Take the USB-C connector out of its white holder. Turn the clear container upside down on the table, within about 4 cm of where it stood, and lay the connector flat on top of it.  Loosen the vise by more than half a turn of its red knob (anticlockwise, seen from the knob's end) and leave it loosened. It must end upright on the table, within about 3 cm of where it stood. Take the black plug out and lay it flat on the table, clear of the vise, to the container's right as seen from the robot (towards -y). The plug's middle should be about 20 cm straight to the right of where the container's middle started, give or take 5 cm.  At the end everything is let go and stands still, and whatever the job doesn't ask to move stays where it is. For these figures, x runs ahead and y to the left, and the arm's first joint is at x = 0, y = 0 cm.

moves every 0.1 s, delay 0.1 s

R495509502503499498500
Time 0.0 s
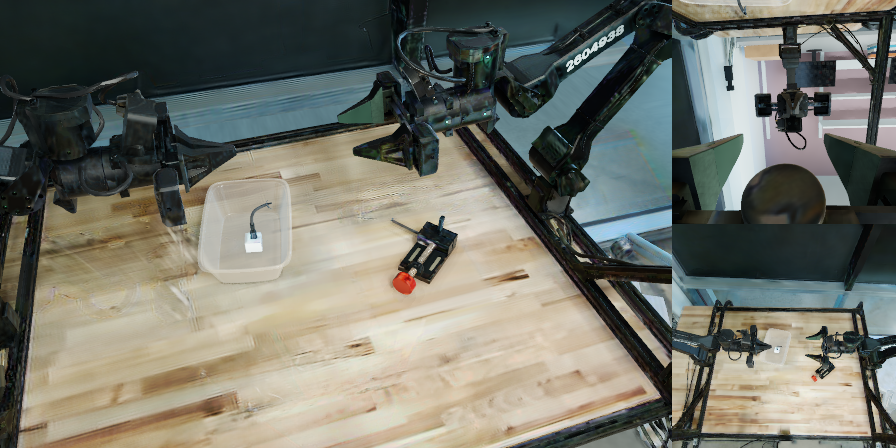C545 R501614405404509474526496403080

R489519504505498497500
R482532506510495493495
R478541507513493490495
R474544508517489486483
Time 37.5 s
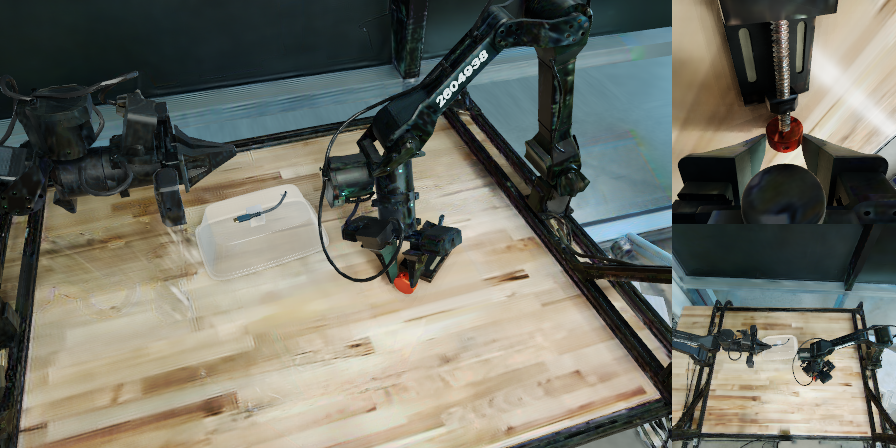C545 R525671390517584449574455450034

R500499500495500494510
R499500499510500514507
R499500500520500529500
R499500500525501536500
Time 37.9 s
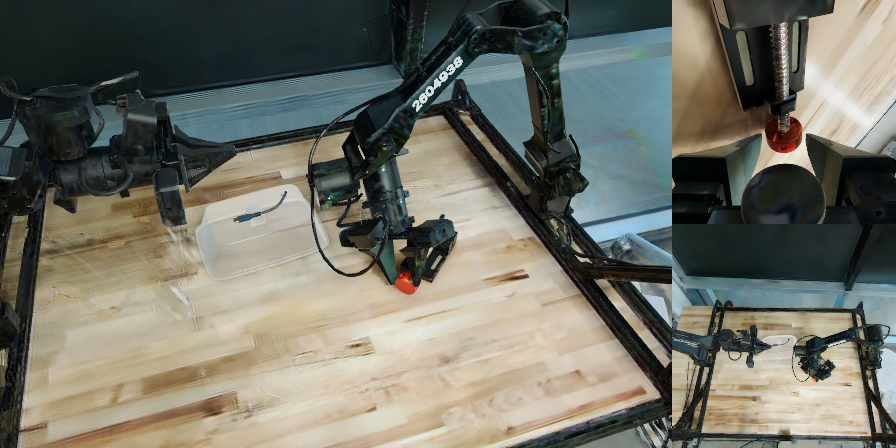C545 R526671389517584449574455451044

R499500501525501536500
R499500501525501536500
R499499500525501536500
R499499500525501536500
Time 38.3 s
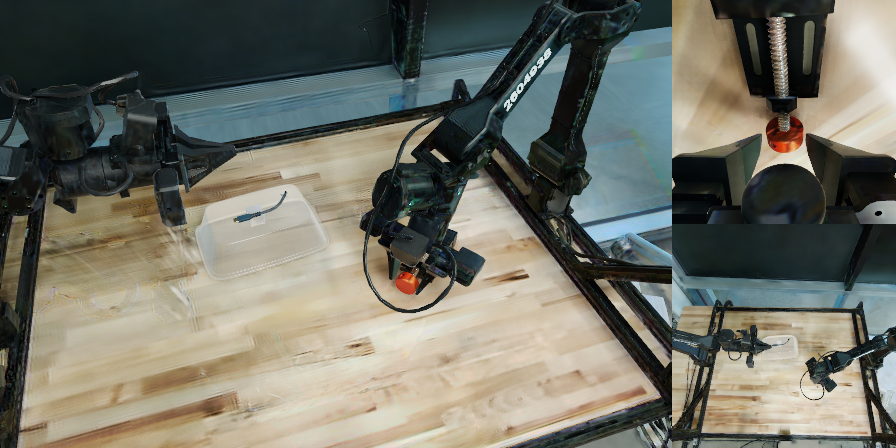C545 R525671389471594481582515445044

R499498500525501536500
R499498501515500522500
R500499501505500507500
R499500499499500499478
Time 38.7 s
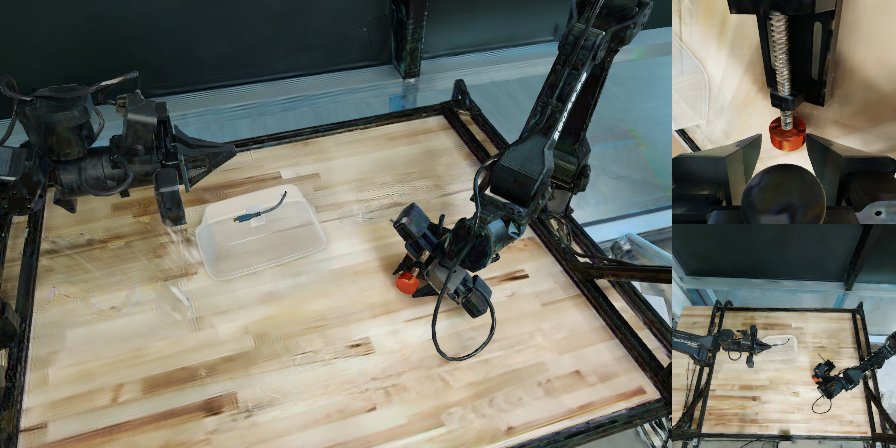C545 R525671390437577505568558454044

R500500499499500500478
R500500499490500486487
R500499499480499472488
R500498499474499464488
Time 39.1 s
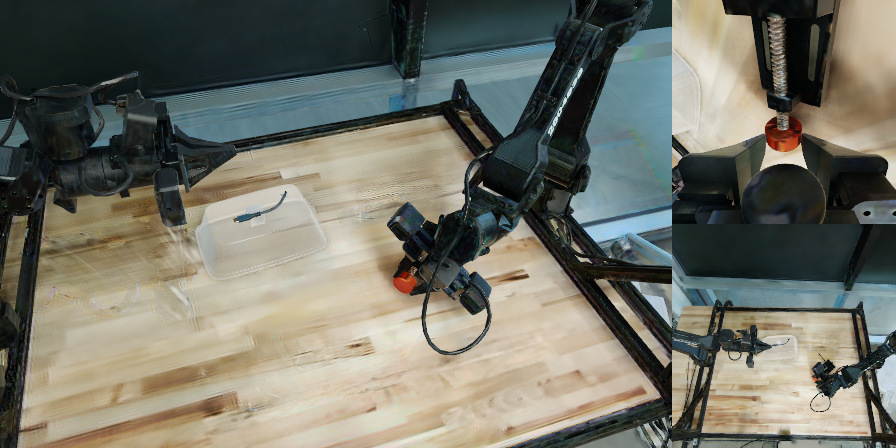C545 R525671390447585498574545449034

R501500499474499464488
R501499499474499464490
R501500500475499464490
R501500499475500464490
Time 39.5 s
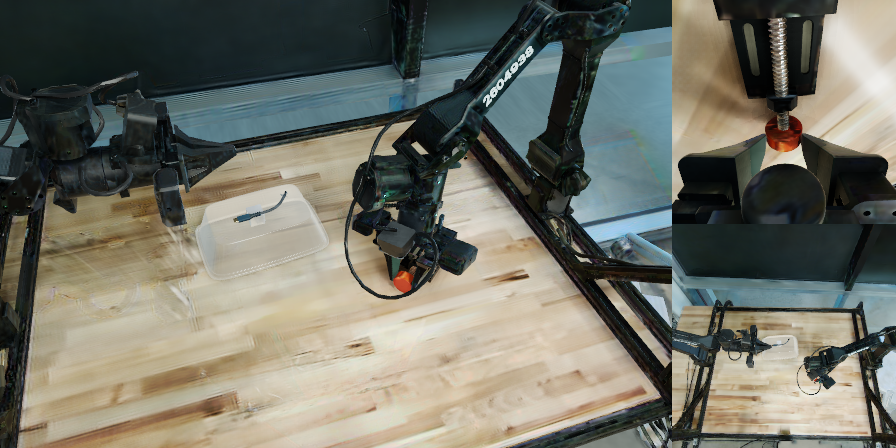C545 R525671390494593465582484444034

R501499498475500464490
R501500499485500479514
R501500499494500493510
R500500500500500500507
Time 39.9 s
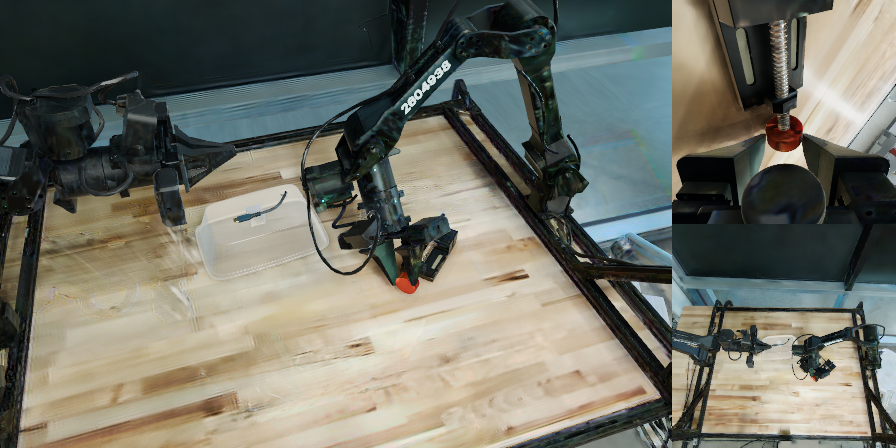C545 R526671390527577442568442455040

R500499500
hold
hold
hold
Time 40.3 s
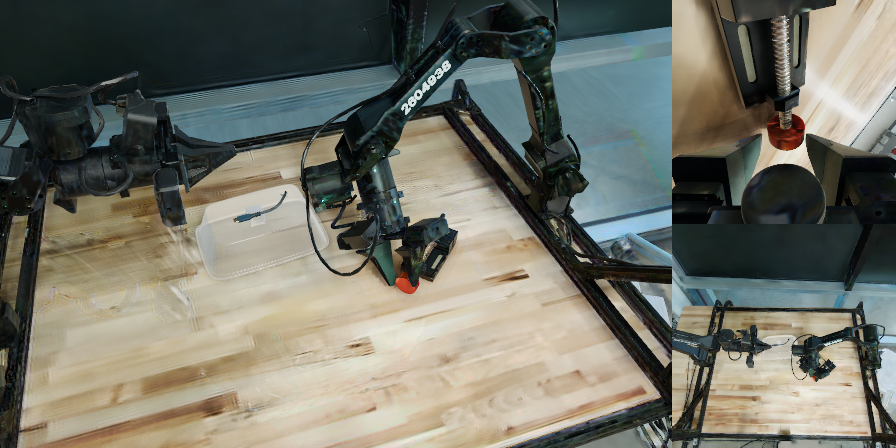C545 R525671389526577442568443454044

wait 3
R497492505
R495483512
R497479516510498500500
R501479517520496500500
R509477519530495500500
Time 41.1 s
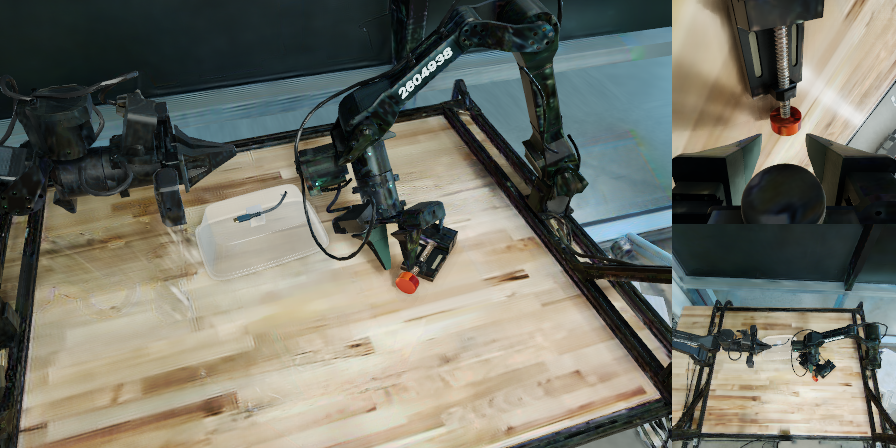C545 R524665394527582449569447452044

R515475522534494500500
R521476525536494500493
R525478526537494500493
R527486525533494500495
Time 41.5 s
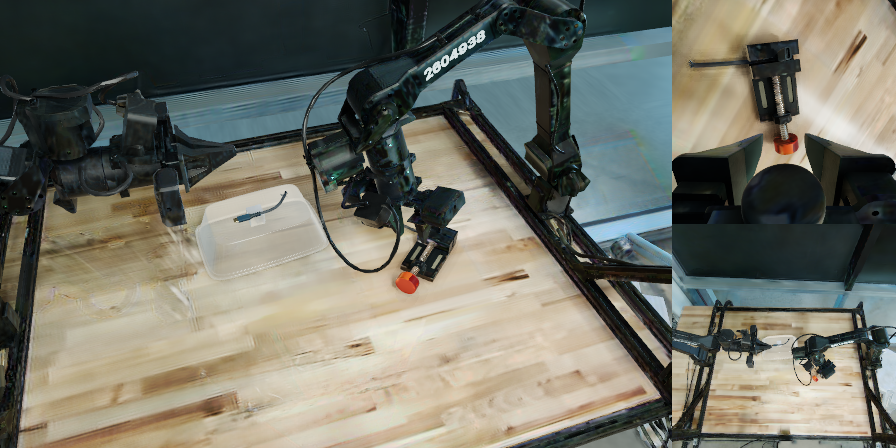C545 R530654403530595494574473439039

R527491525529495500500
R525499522522497500500
R522503518516497500500
R513503511508499499500
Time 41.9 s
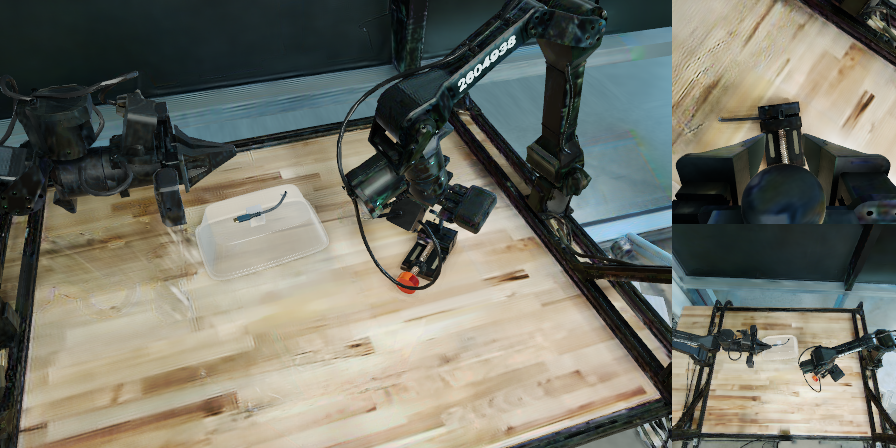C545 R540651411528591530578496438037

R505501503
hold
hold
hold
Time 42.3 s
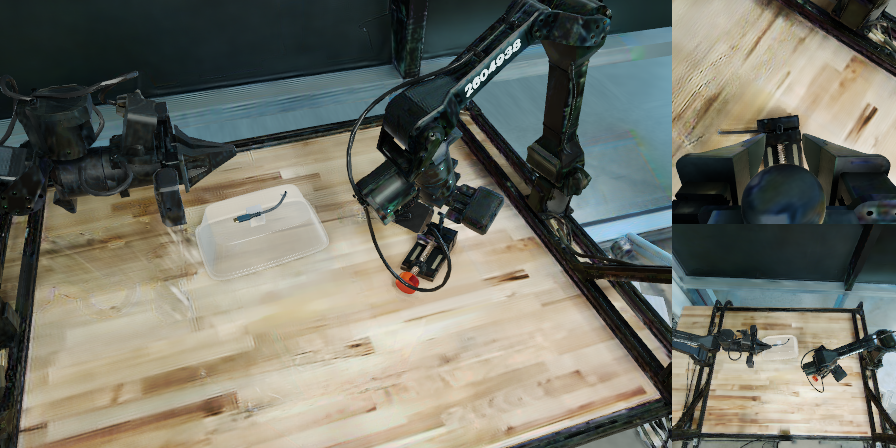C545 R542652413529589534579499438037

hold
R501507503500498500500
R501514504500496500500
R502519504500497500500
R502519504500497500500
R502519504
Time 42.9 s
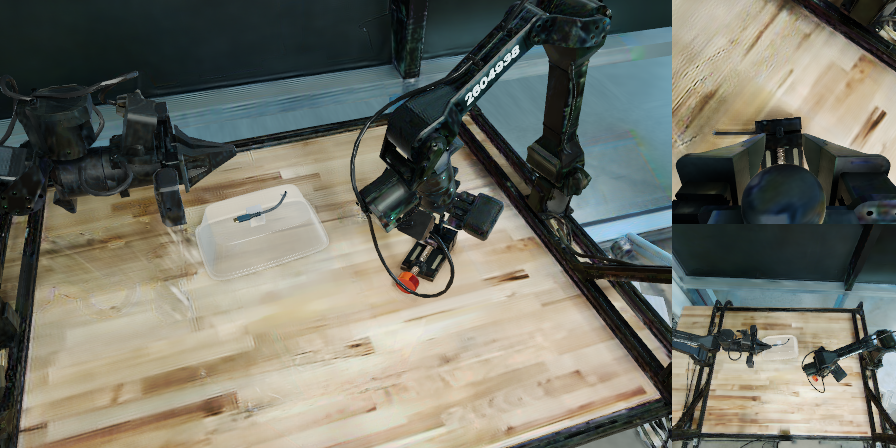C545 R543657414527590535581499441037

R501518503
R501510501501500500463
R500503500501500500463
R499500500500500500477
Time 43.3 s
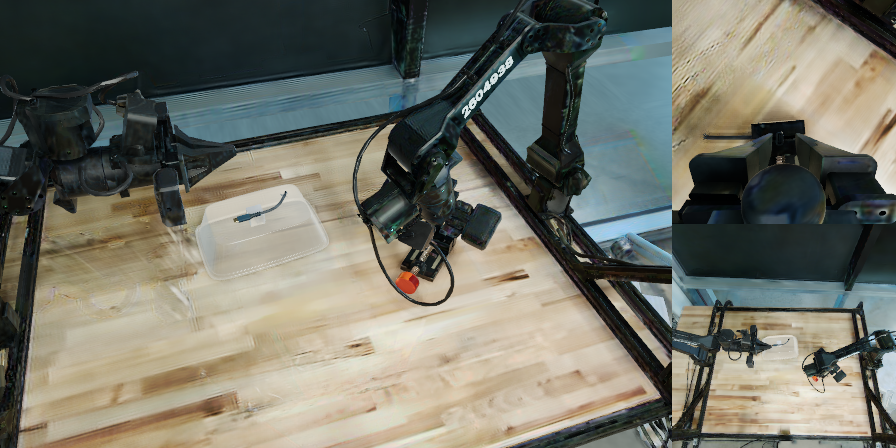C545 R543662415527590535581499442015

R500500500500500500494
R500501500500500500494
R500501500500500500494
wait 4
R501490500
R501480501
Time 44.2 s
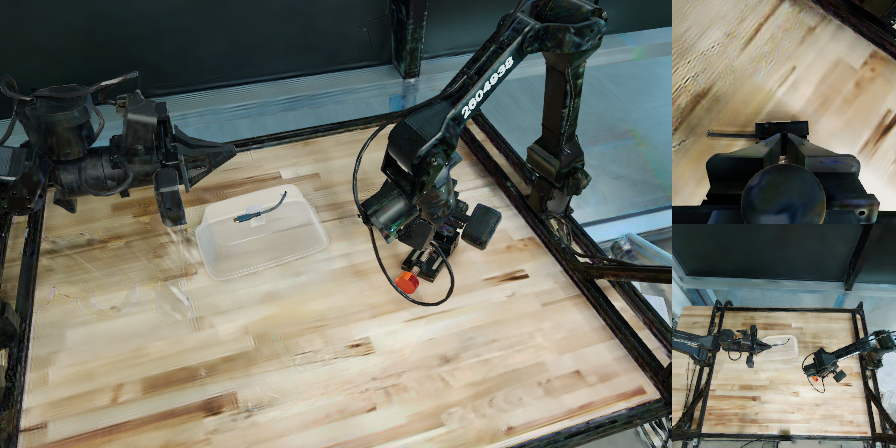C545 R543662415527590536581499442006

R500474500
R500474500
R499484500
R499494500
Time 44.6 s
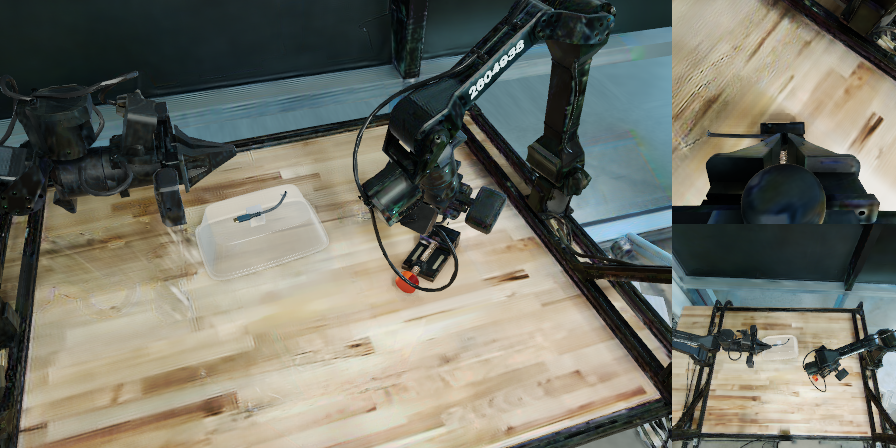C545 R543653415527589536581499442006

hold
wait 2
R497489501497501504494
R494478502493501507494
R480473508486503513494
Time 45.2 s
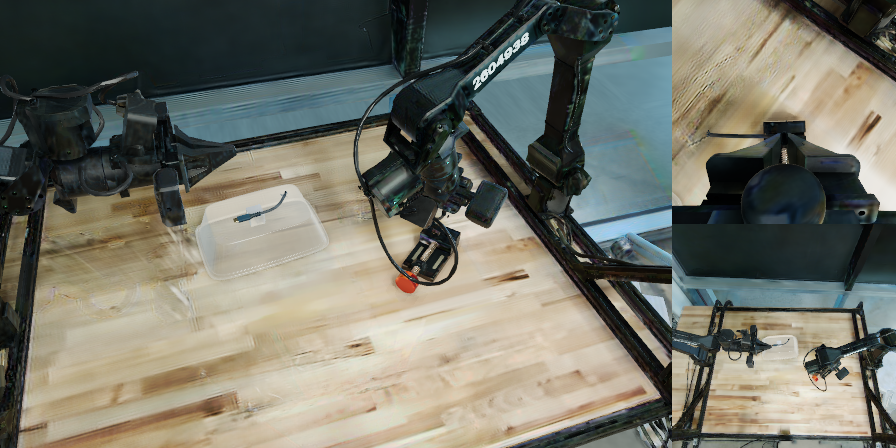C545 R542650415524591533581500441006

R468475514481504518494
R453482521477505522494
R444490525475504524494
R440497527475504524494
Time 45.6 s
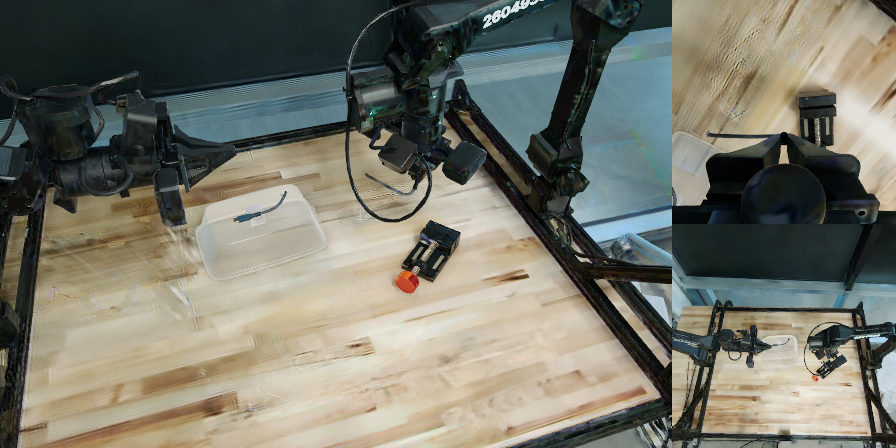C545 R528642422502600506577503436006

R441501527477504522494
R441504527478504520494
R441506527479504520494
R440508528481504519494
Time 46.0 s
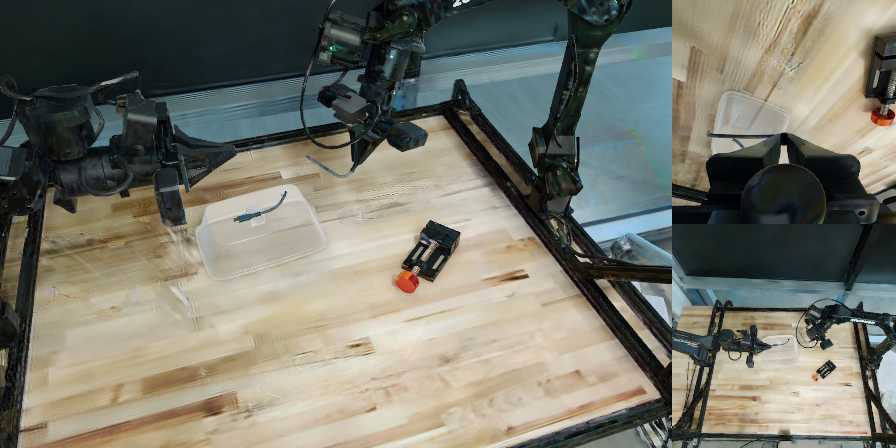C545 R505644433472593475572504430006

R441511528482503518494
R442514527483503516494
R443516527484503515494
R445520526489502511494
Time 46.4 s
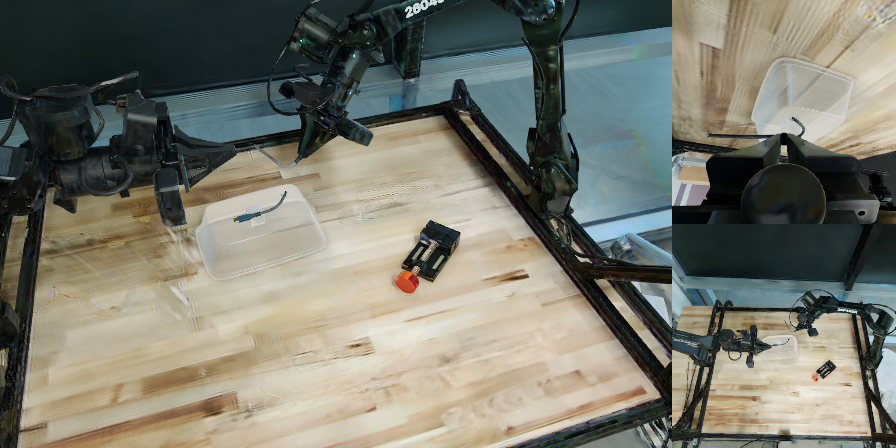C545 R481651444450575456567502426006

R447523526492501508494
R454529522496500504494
R461535519
R476534512
